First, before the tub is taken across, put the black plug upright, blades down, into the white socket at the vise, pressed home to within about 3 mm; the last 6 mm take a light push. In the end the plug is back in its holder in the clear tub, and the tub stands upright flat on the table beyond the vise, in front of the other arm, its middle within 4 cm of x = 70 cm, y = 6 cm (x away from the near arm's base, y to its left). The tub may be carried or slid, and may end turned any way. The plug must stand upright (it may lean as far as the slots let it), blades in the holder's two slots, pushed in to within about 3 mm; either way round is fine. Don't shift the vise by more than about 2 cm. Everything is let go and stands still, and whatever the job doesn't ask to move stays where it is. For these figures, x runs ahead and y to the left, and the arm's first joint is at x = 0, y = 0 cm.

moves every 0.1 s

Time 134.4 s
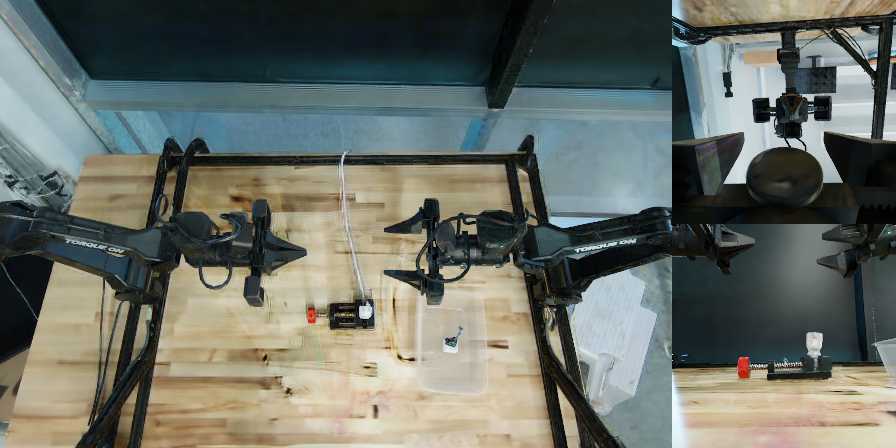C565 R519696323401511505495495400080

R505503497500501498493
R509505494500501496493
R518513487499502492489
R525517484499503489492
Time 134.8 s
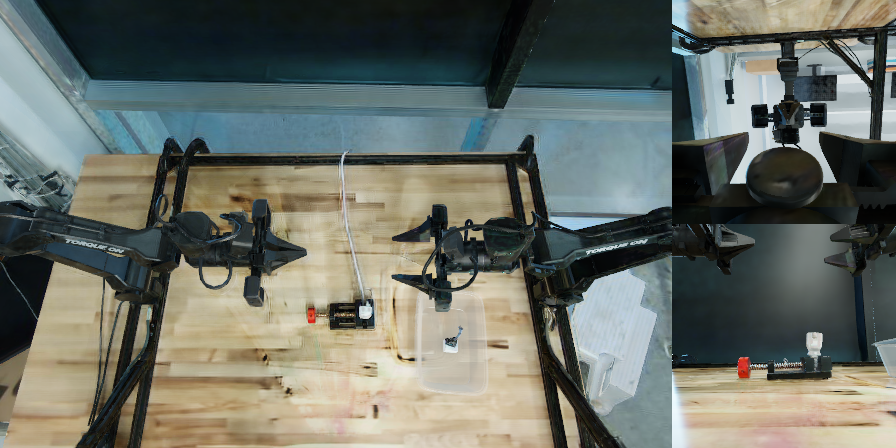C565 R524698319402518506493496400069

R520514488499502491500
R519513488499502491493
R523516484498503490493
R528518481499503488500
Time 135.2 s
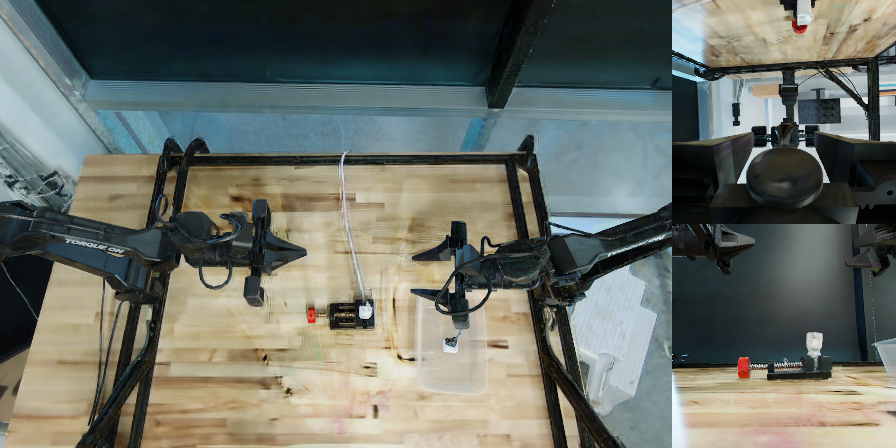C565 R533704313406532510489496401060

R518511490499502492500
R518511489499502492493
R523514485499503490493
R528518481499503488500
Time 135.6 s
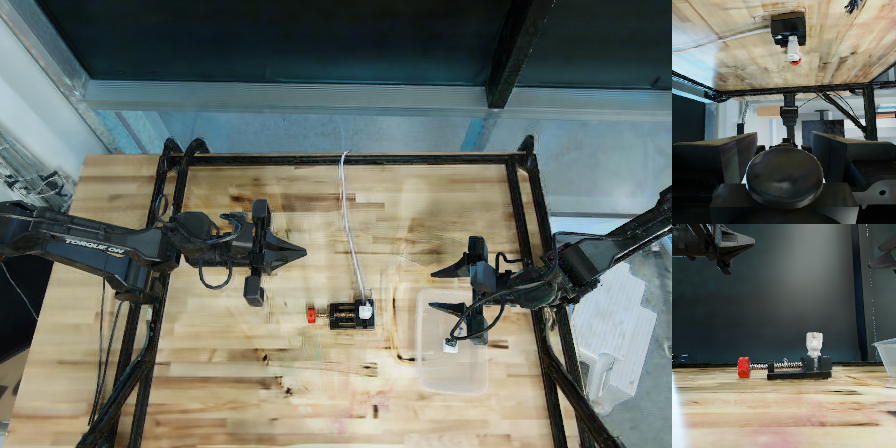C565 R542709308411544513485498401053

R517510489499503493500
R517511489499502493493
R523515486500503490493
R528518481499503488495
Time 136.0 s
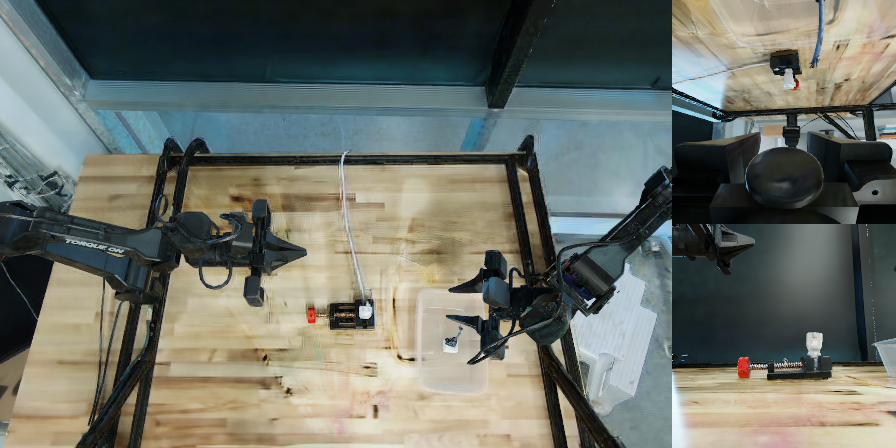C565 R551714302418554516481500402047

R518511490499503492500
R517511489499502492493
R523515485499502490494
R529519481498503488500
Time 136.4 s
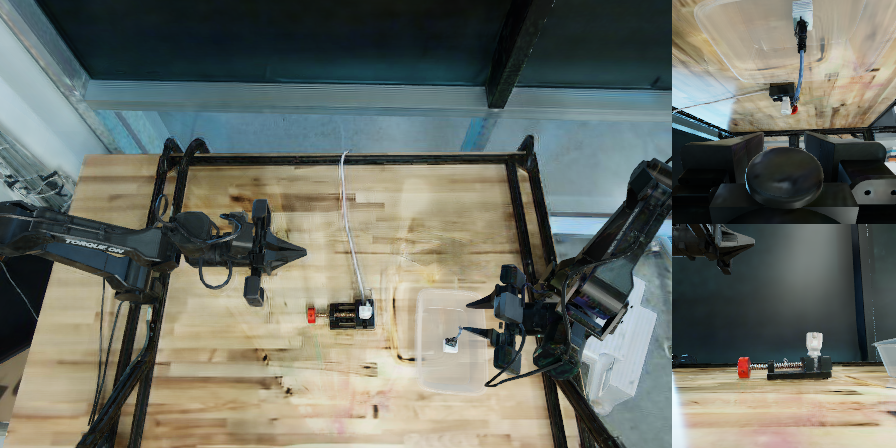C565 R559719297426564518477501403040

R518512489499503493500
R514514490500502493500
R517522488500502491500
R516519489499502492500
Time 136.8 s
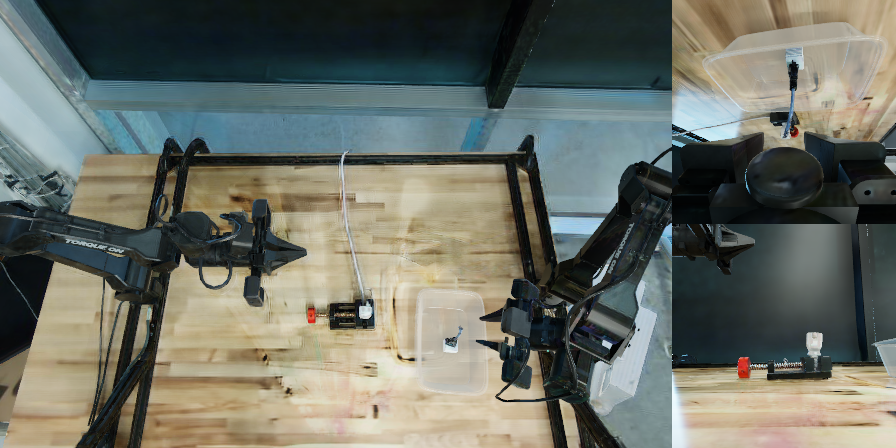C565 R566726293434572520473503404040

R507520494499502495500
R501522497500501497500
R501522498500501497500
R499517499
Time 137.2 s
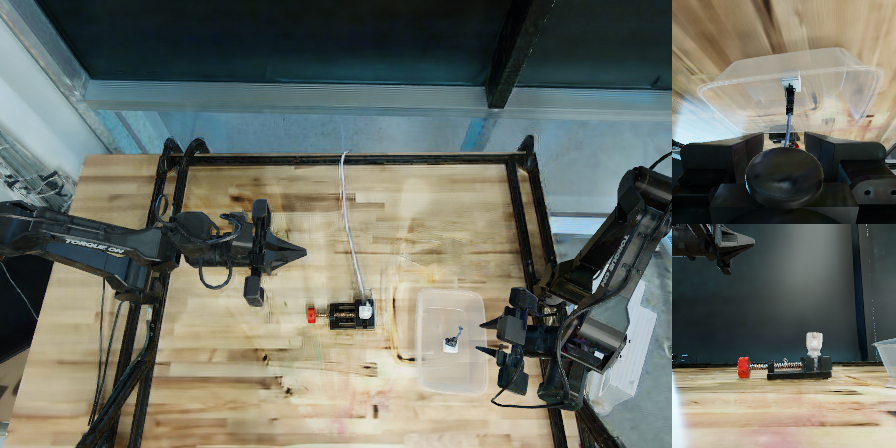C565 R567734291437575521472504404040

R497515501
R496512501
R497510501
R498508501
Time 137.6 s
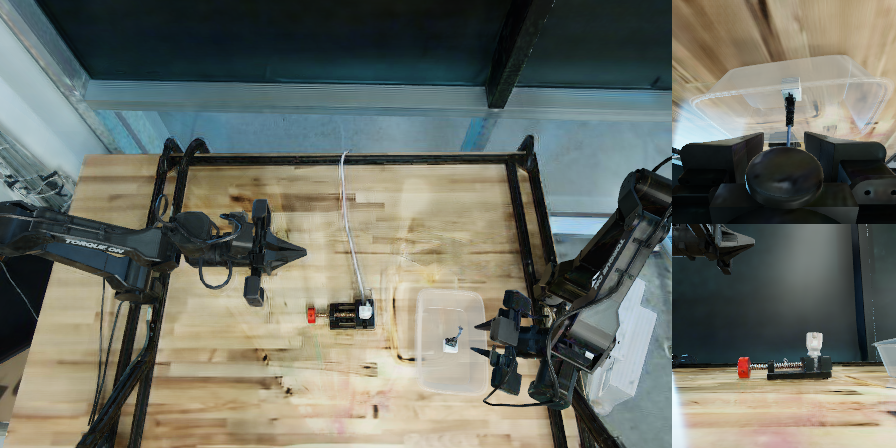C565 R566738292438575521472503404040

R499506501
R499506500
R499506500
R499506500
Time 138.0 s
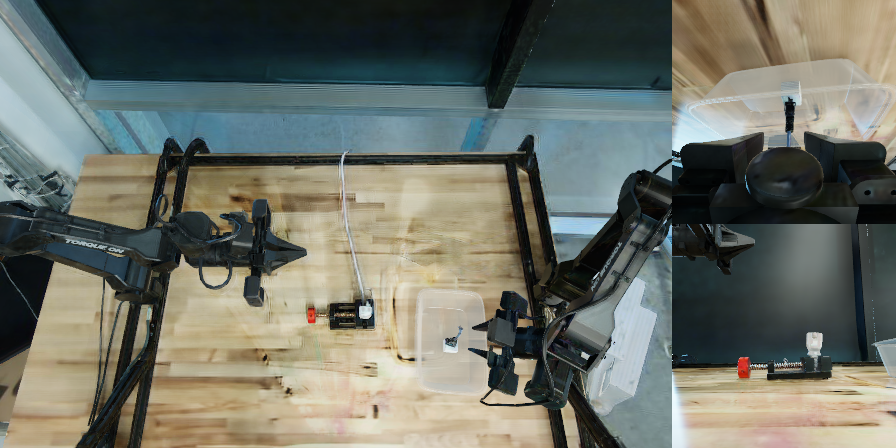C565 R565740292438575521472503404040

R499505501
R499503501
hold
hold
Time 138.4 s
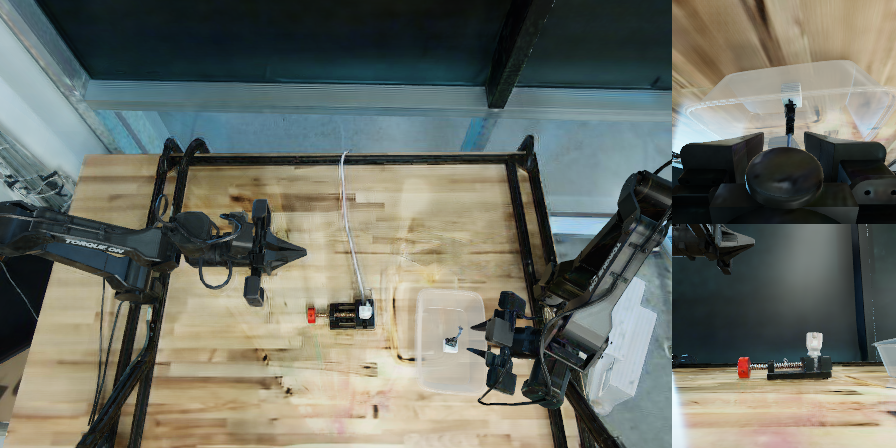C565 R565741292438575521472503404040

hold
R498503500
R496506500
R492510501
R489513500
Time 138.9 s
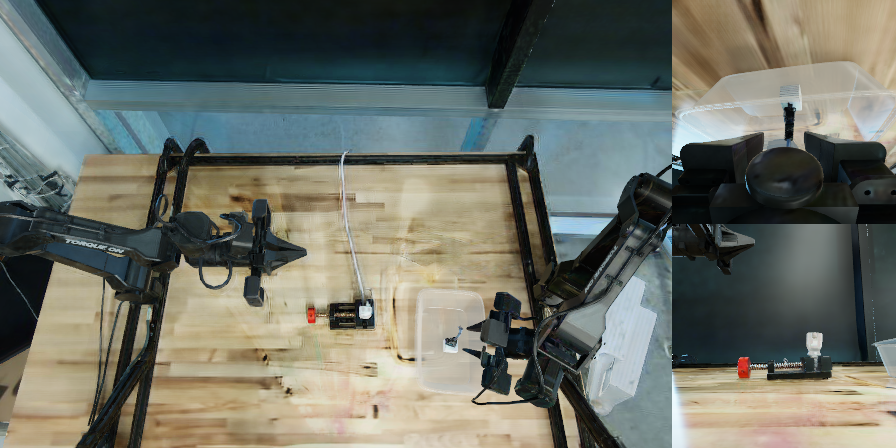C565 R563744292438575521472504404040

R492509500
R493508500
R493509501
R492508501
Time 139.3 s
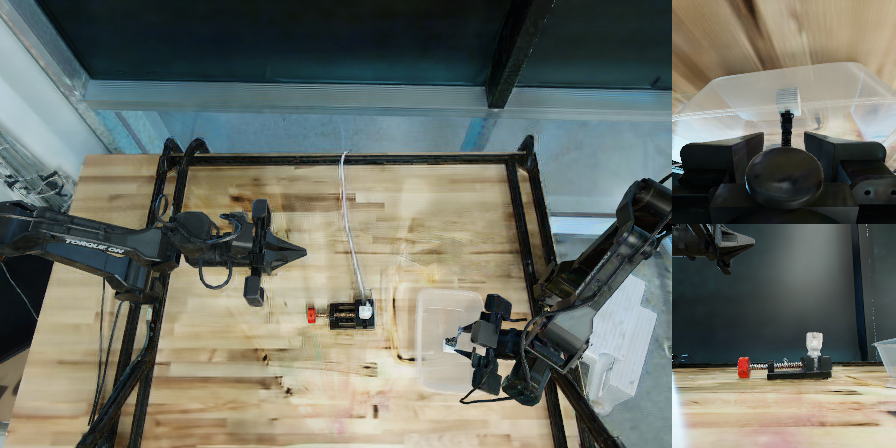C565 R560748293438576521472503404040

R494507501
R497504501
R498504500
R497504500
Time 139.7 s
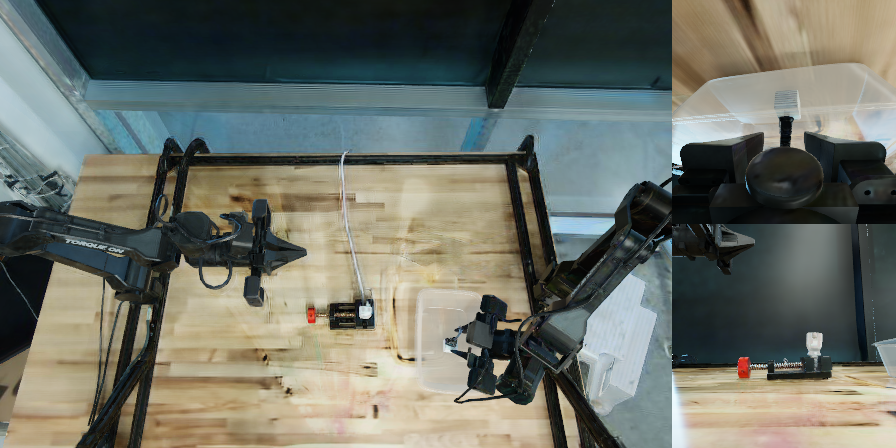C565 R559750293438576521472504404040

R496504501
R496504501
R497504501
R498503501
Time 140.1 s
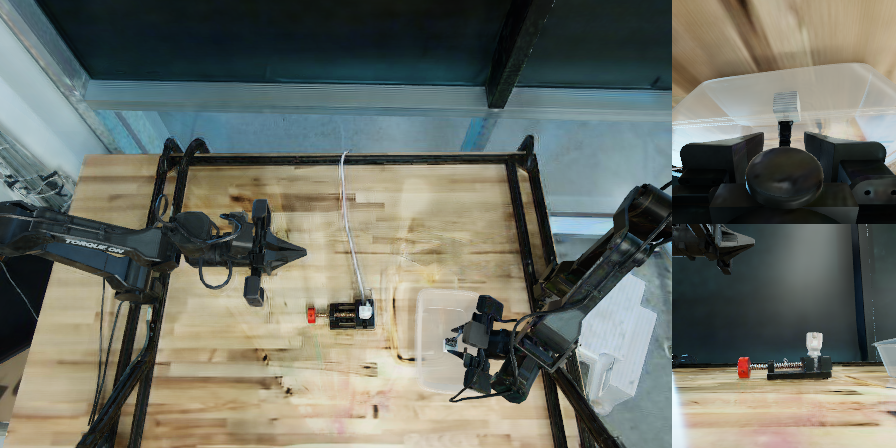C565 R557751293438576521472503404040

R499501500500500500460
R500501500500500500460
R500501500500500500473
R499500500500500500488
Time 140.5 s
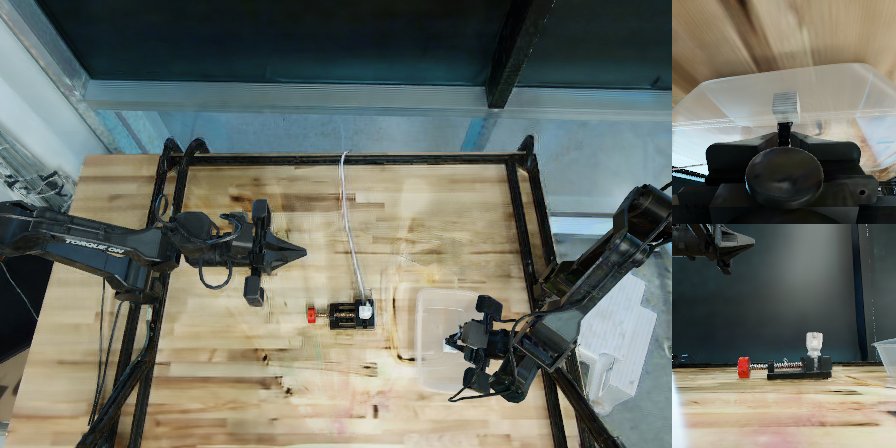C565 R557751293438576521472503404013

R500500500500500500488
R500500500500500500488
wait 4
R500497500
R500494500
R497486500
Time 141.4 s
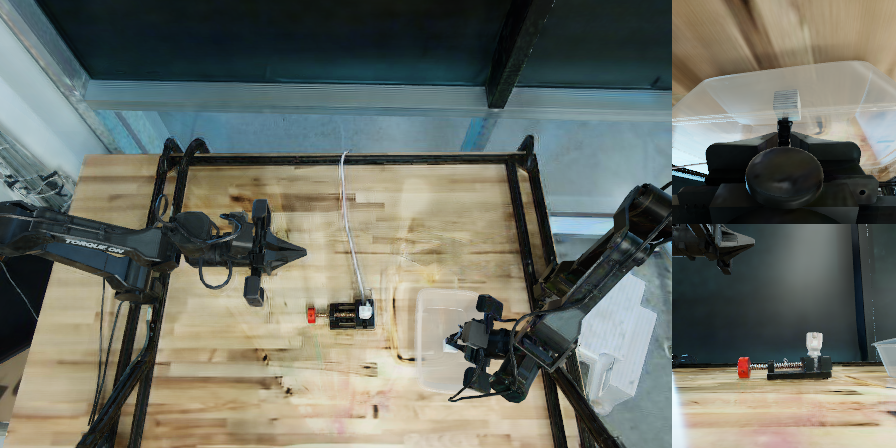C565 R557750293438576521472504404013

R494479501
R488471504500497500490
R482466506500496500490
R473468509500494500490
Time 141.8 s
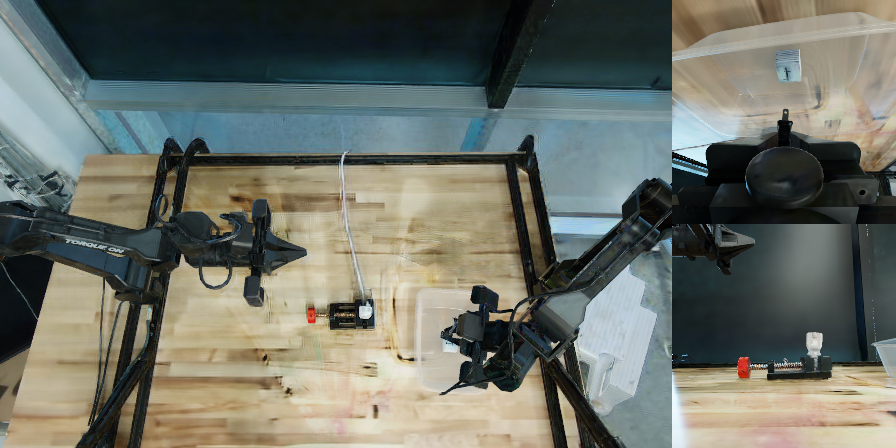C565 R551739295438576519475504403013

R466471510500493501490
R464481512500493501490
R465488511500493500490
R471494509500494500490
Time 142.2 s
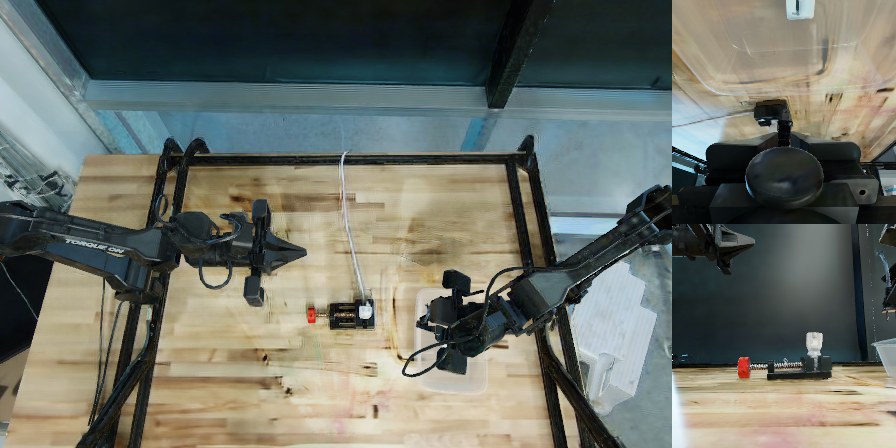C565 R538733299437577512485503401013

R470496509500493500490
R468499510500493500490
R468499510500494501490
R471501509500494500490
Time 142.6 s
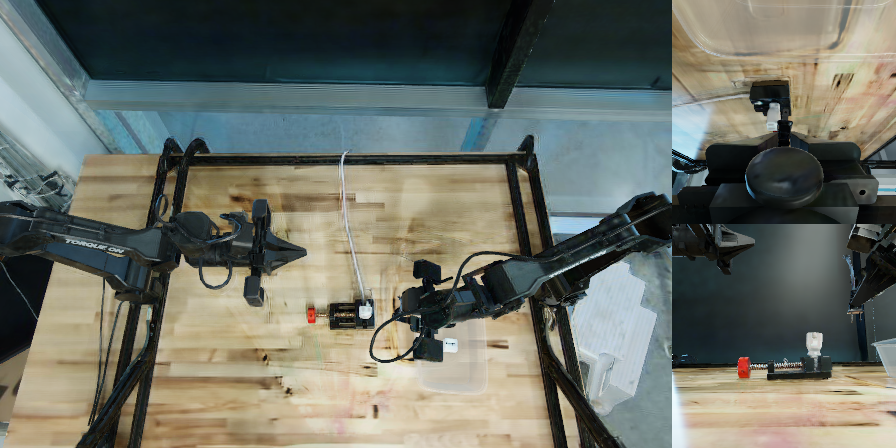C565 R526733303437577506493502400013

R473501508500495500490
R477500507500495500490
R482500505500496500490
R490500503
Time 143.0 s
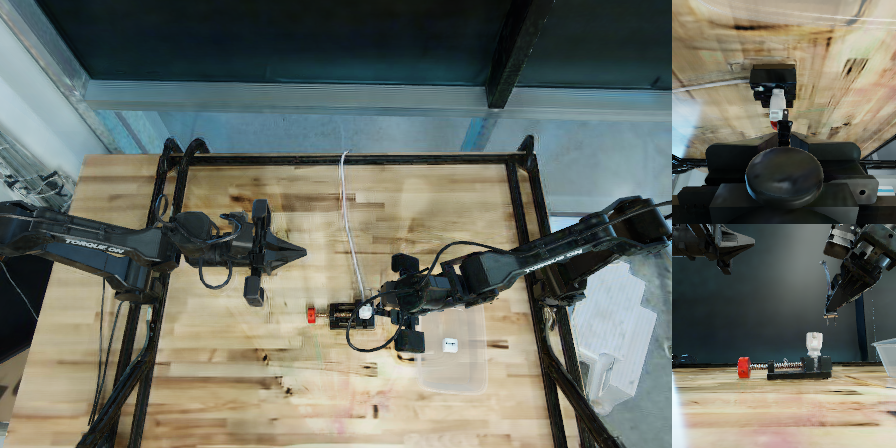C565 R517733306437578501499501400013

R492500503500499500490
R491501503500499501490
R491501503500498501490
R493501502
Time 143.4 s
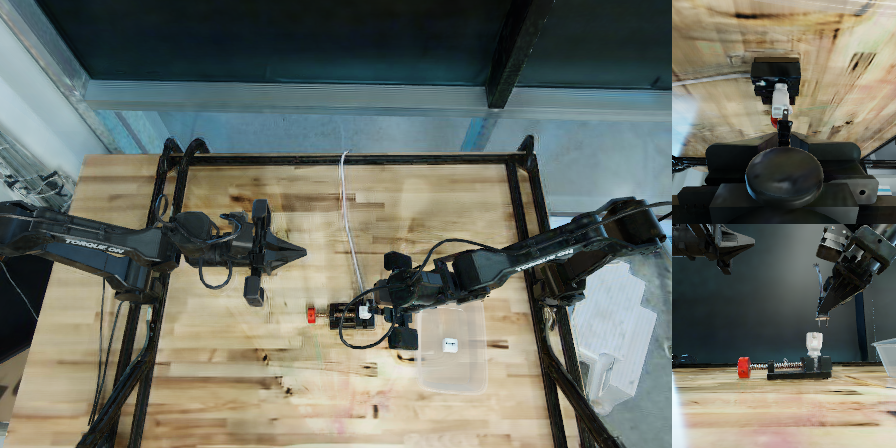C565 R514734307437577500501501400013

R494500502
R493500502
R495500502
R496501501
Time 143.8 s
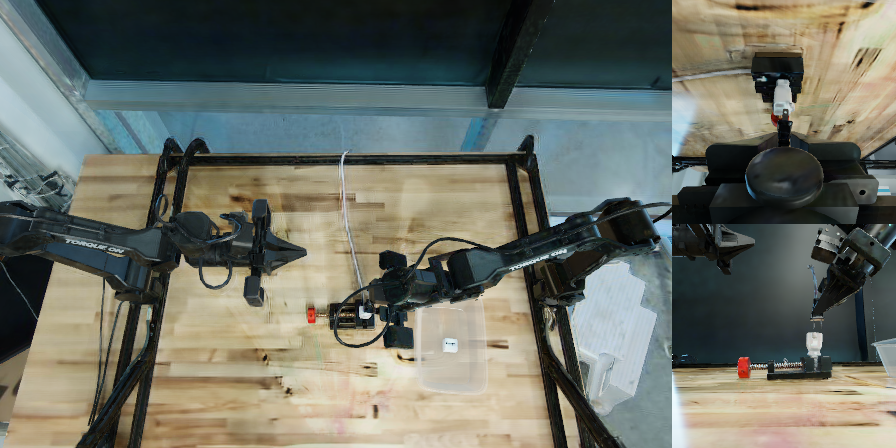C565 R512735307437577500501501400013

R496502501500499500490
R497501501
hold
hold
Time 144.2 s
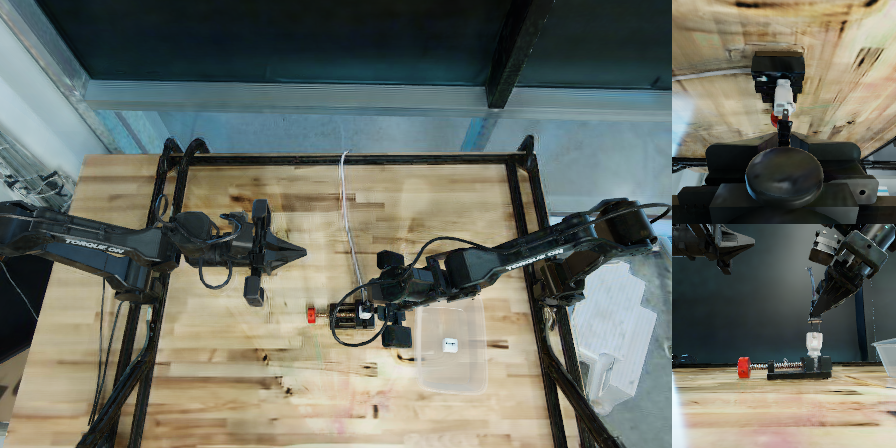C565 R511735307437577499502500400013

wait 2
R499500501
R498502501
R498504501
R499505501
R500504500
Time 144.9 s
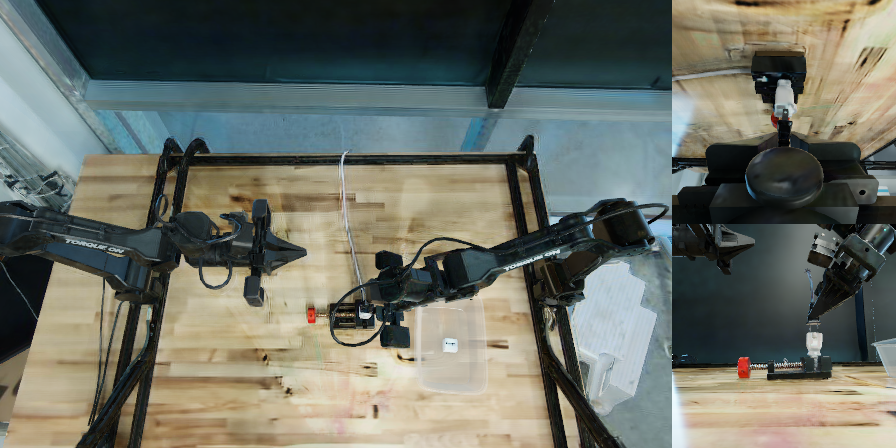C565 R511736308437577499502501400013

R500505500
R500504500
R500502500
hold
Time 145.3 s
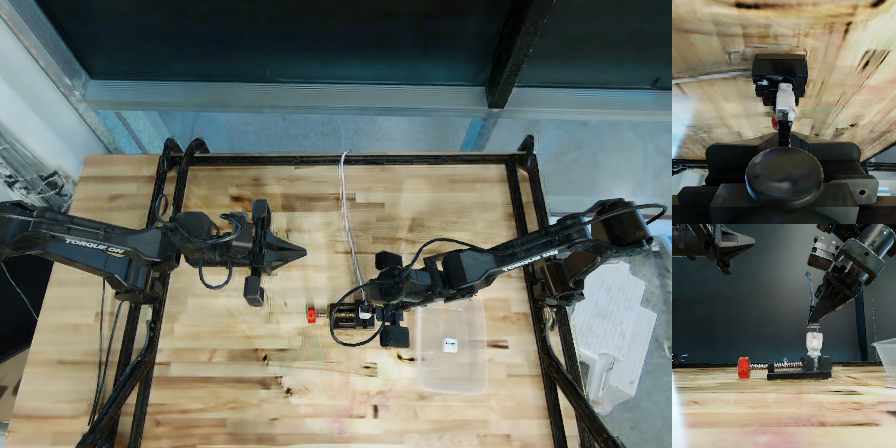C565 R511737308437577499502501400013

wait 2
R500502500
R501503500
R500503500
R500505500
R500506500
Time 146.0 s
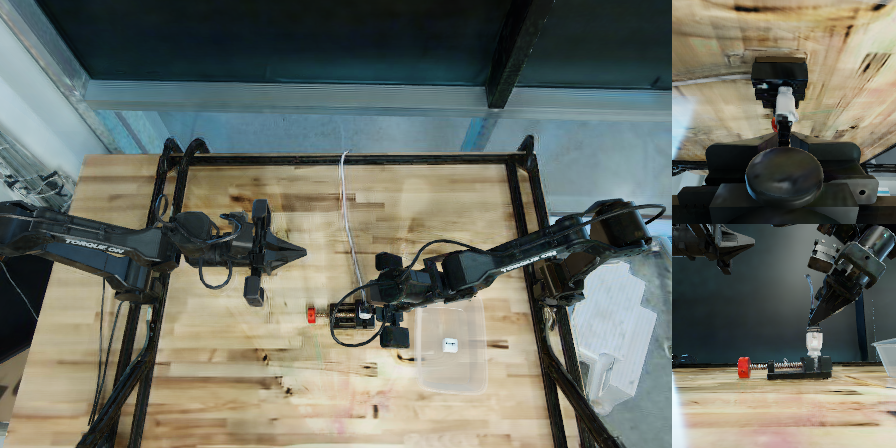C565 R511739308436577499502501400013

R500506500
R500505500
R500504500
R501503500
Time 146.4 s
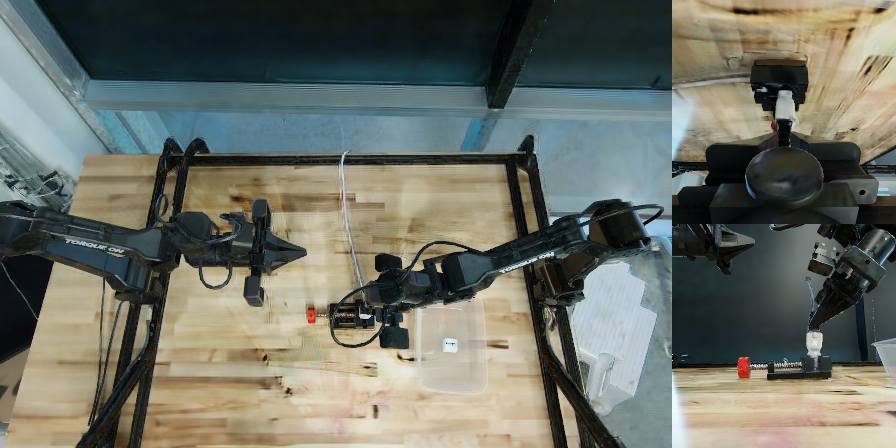C565 R511740308436577499502501400013

R500501500
R500501500
R500499500
hold
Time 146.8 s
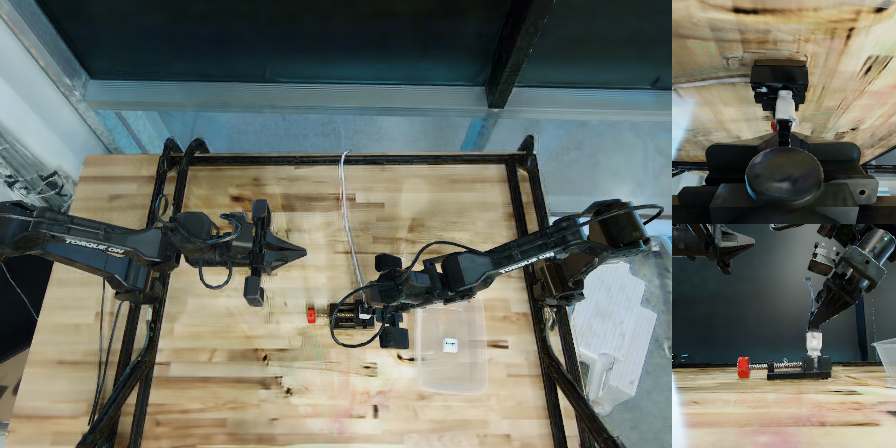C565 R511740308436577499502501400013

R500499500500500500514
R500500500500500500509
R501500500500500500507
hold
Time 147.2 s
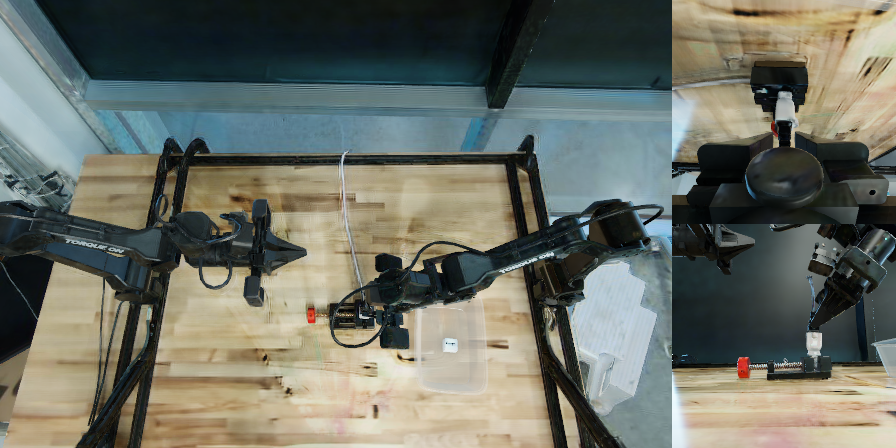C565 R511740308437577499502501400021

hold
hold
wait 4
R500500501500500500479
R499500500500500500479
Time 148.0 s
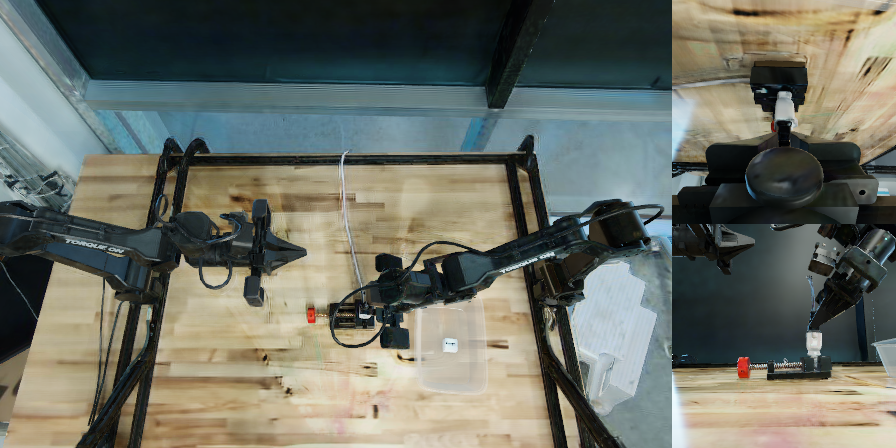C565 R511740308437577499502501400012

R500500500500500500488
R500500499500500500489
R499500500500500500489
R500498501
R500495500
R500490500
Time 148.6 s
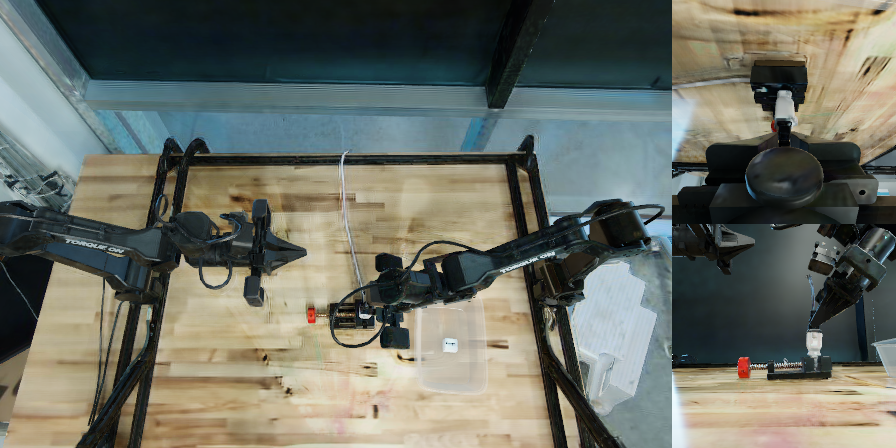C565 R511739308437578499502501400012

R499484500
R499484500
R500488500
R500493500
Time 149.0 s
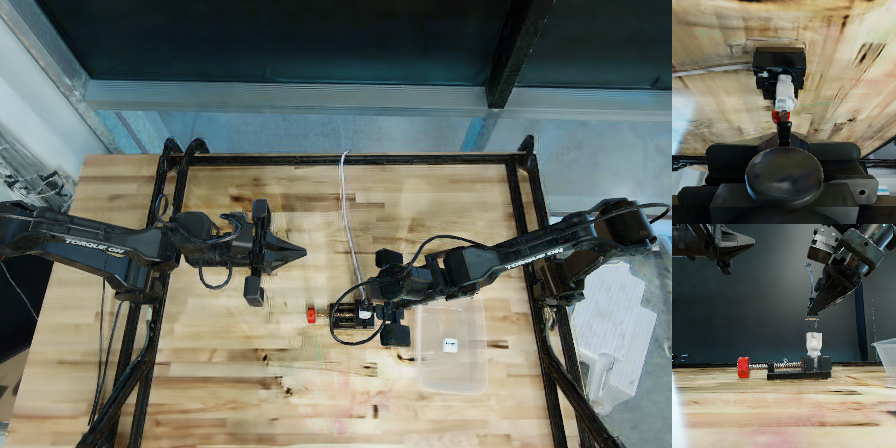C565 R511734308437577499502501400012

hold
hold
hold
R503499498
R508499497500501500490
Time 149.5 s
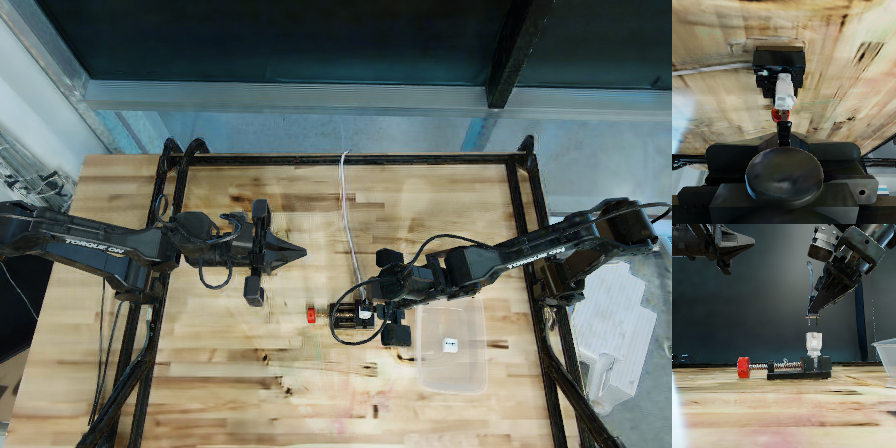C565 R511733307436577499502501400012

R517500494500503500490
R524501494500505499490
R530502491500507499490
R534501489500507500490
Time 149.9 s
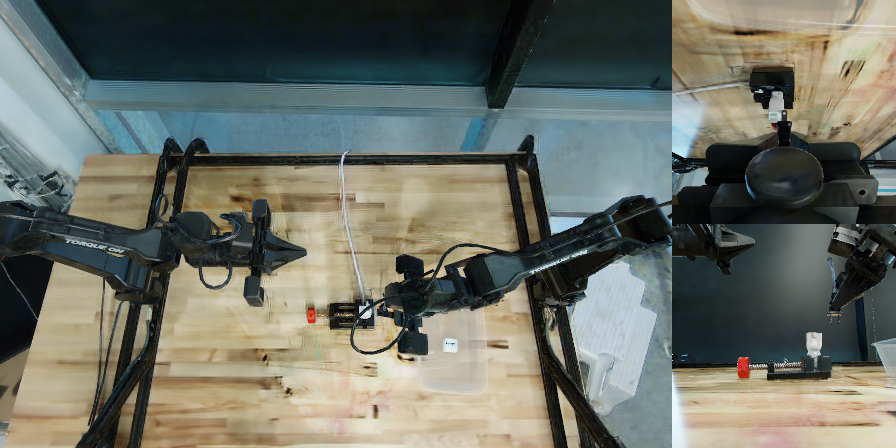C565 R521733304437577504495501400012

R526501492500505500490
R526502492500506500490
R530503491500507500490
R529503491500506500490
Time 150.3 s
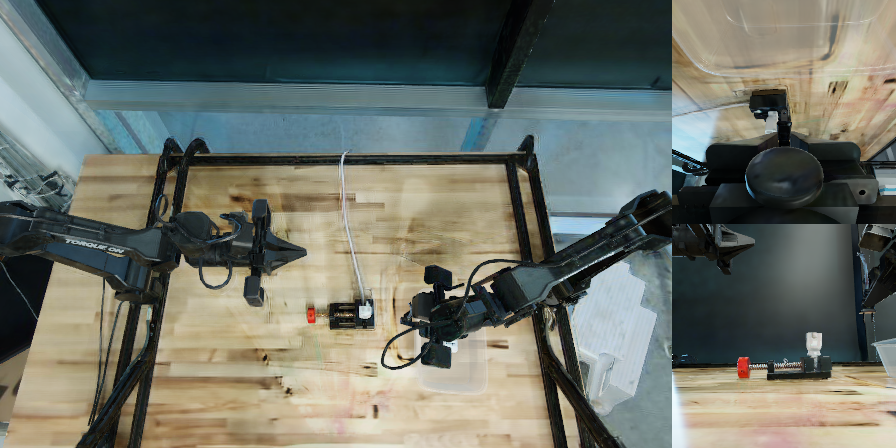C565 R533733300437577510487502401012

R529503492500506500490
R532505490501506500490
R528506492500506500490
R527510493500505500490
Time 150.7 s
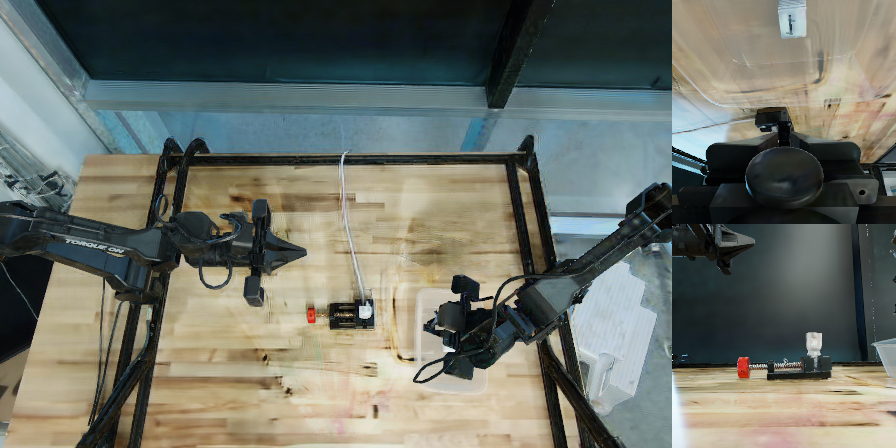C565 R544735297437576515480503402012

R528514492500505500490
R522512493500504500490
R516513495500503500490
R514515496501502500490
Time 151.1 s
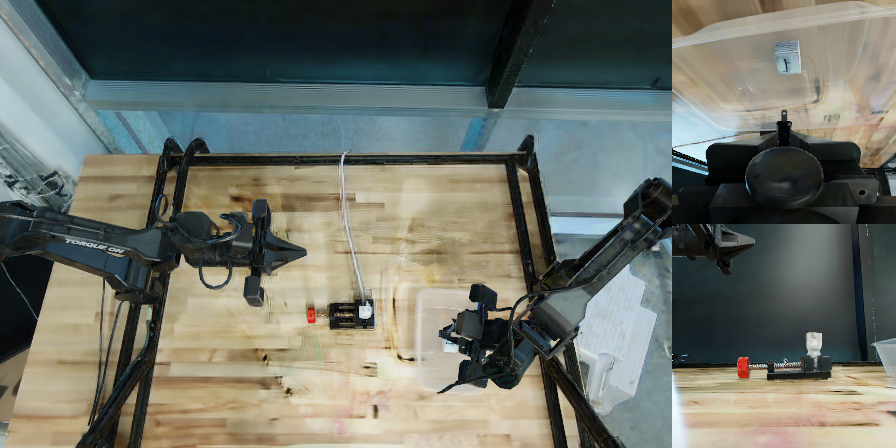C565 R552739294438576519475503403012

R514516496501502499490
R510512498
R507511499
R505510499500501500490
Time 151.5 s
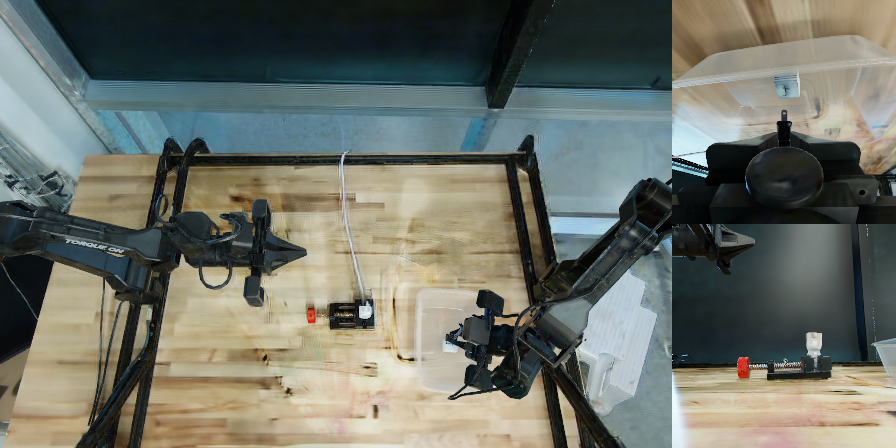C565 R556744293438576520473504404012

R504508498
R503507499
R503506500
R503506500
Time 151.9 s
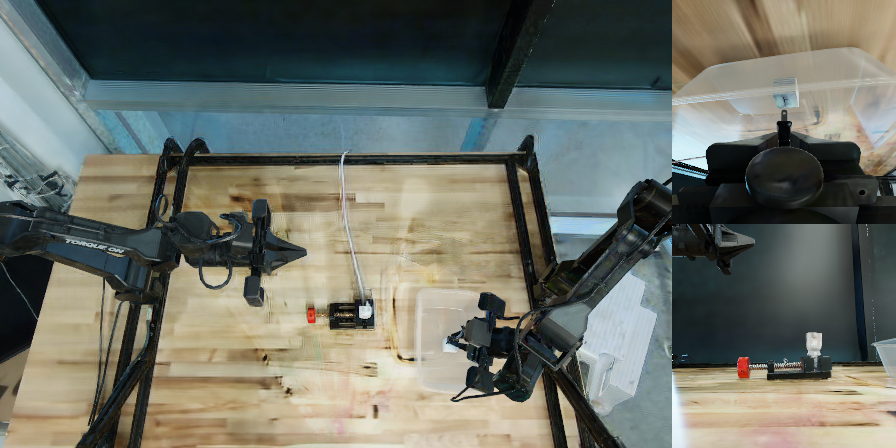C565 R557746293438576520473503404012

R502506500
R501506500
R500504500
R501502501
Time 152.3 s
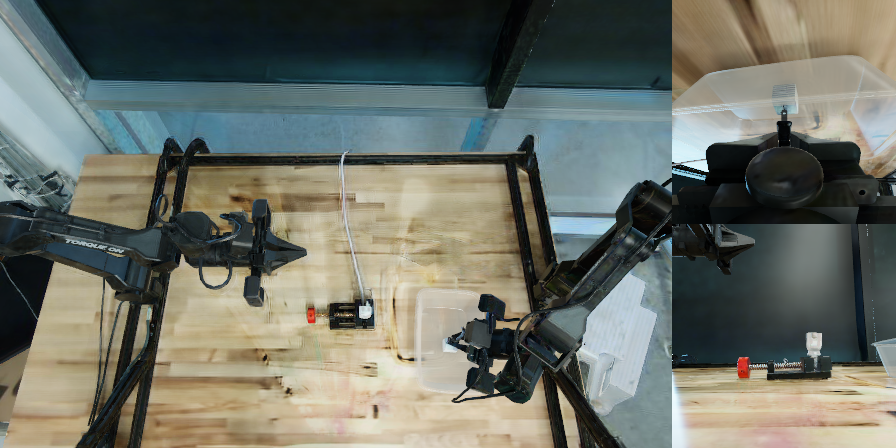C565 R558748293438576520473503404012

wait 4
R500501500
R500502500
R500504500
R500505500
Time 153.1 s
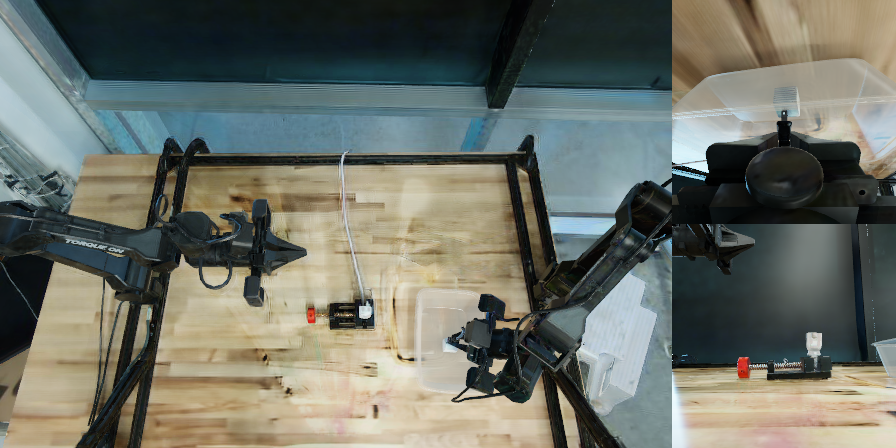C565 R558749293438576520473503404012

R499506500
R500507501
R500504500
R500503500
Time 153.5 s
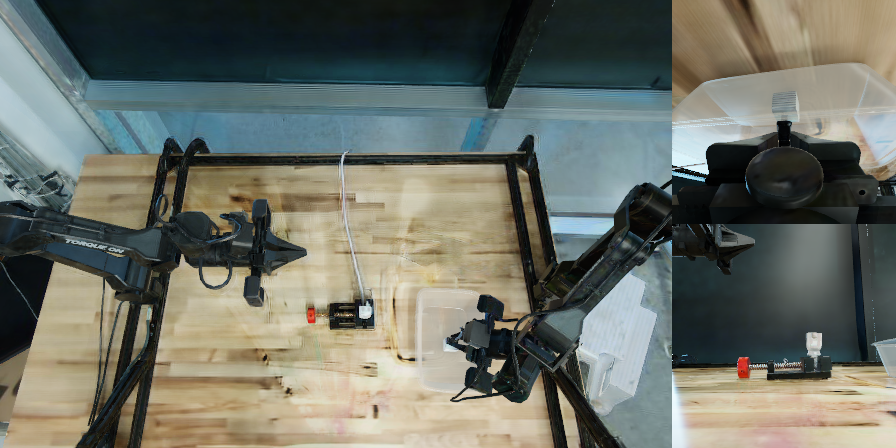C565 R558751293438576521472503404012

R500503499
R500502500
hold
hold
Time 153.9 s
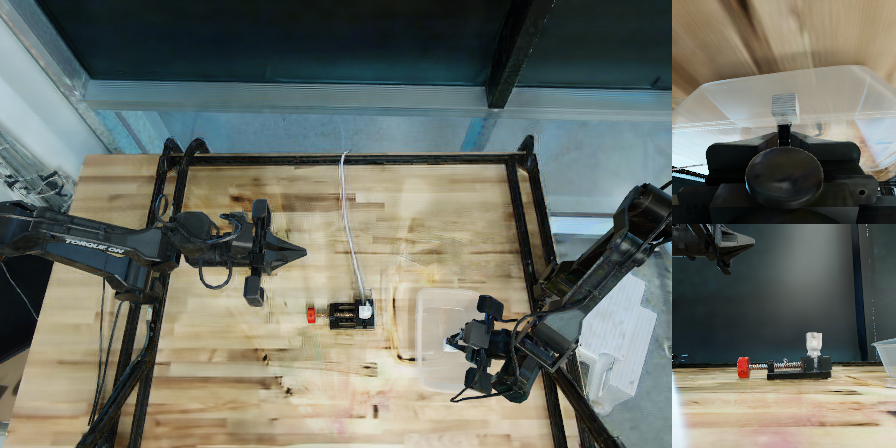C565 R558751293438576521472503404012

hold
R500501500500501500517
R500501500500501500517
R500500499500500500514
hold
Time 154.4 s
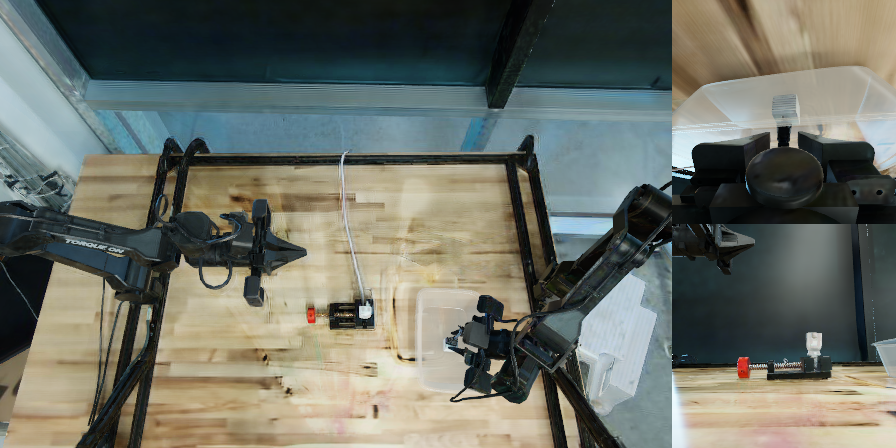C565 R558752293438576521472504404028

hold
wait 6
R502497500501498500500
R505494498501497501500
R511488497502493501500
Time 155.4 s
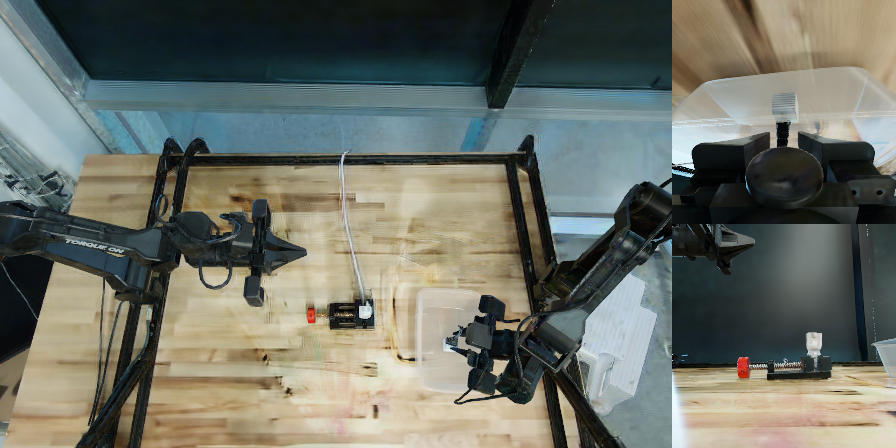C565 R559750292437575519475504403028

R514483496503490502500
R515483497504487503500
R515484497505484503500
R511488499505483503500
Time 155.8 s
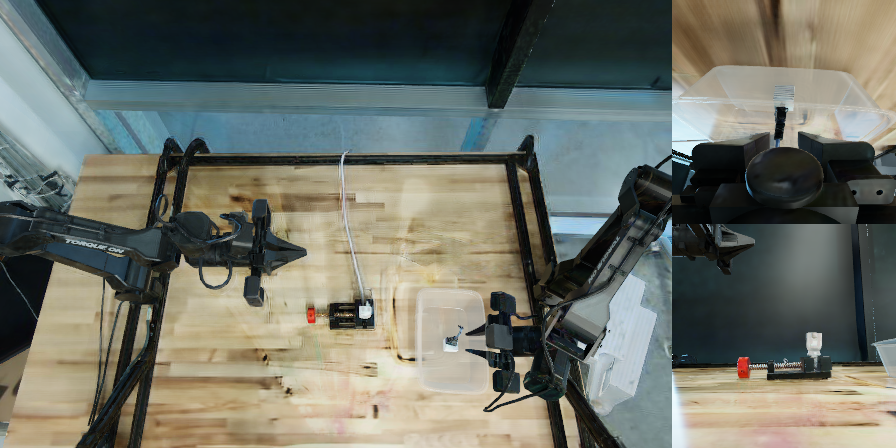C565 R564743291431572510494509401028

R507493501505483503500
R505496503506482503500
R505497503506482503500
R504498503505482504500
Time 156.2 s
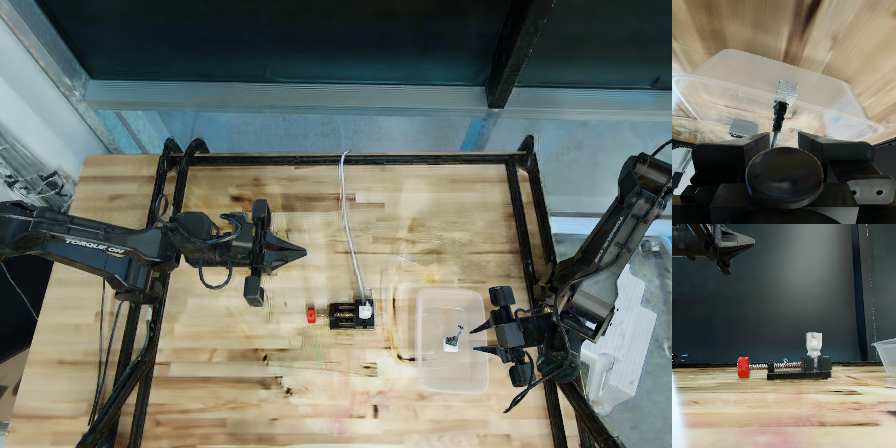C565 R566741292427569498518516403028

R504498503505482504500
R504498503505482503500
R504498503506482503500
R504498502506482504500
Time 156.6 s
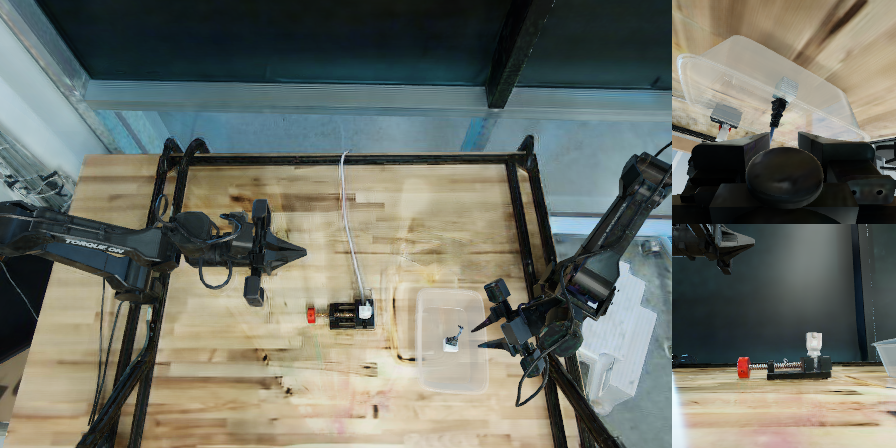C565 R568740293427566483541523412028

R504498503505482504500
R504499503505482503500
R504500502506481503500
R504501502506481503500
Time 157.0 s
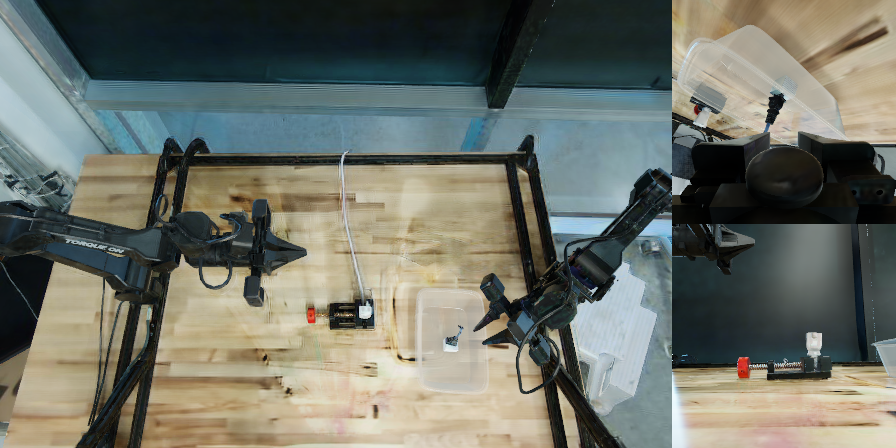C565 R569739293431565469561530426028

R504501503505482504500
R505502502505482503500
R505503502505482503500
R505503502505482503506
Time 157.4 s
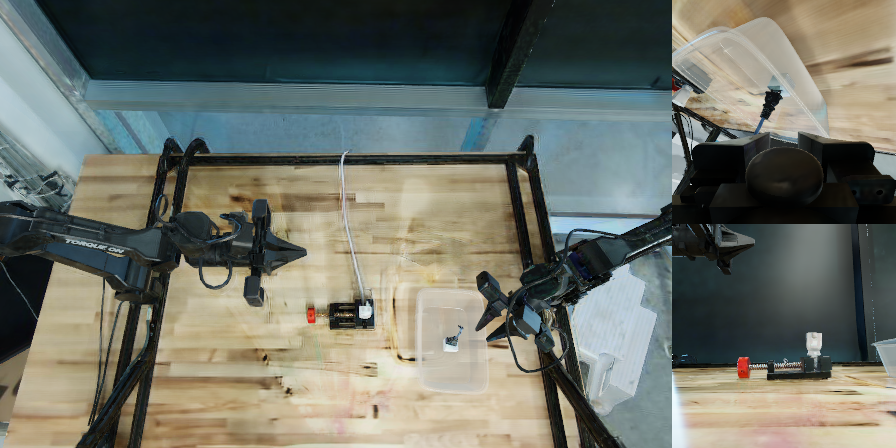C565 R570739294436563456575537445029

R505502502505482504506
R504503503505481504500
R504502502505481504500
R505502502505482504500
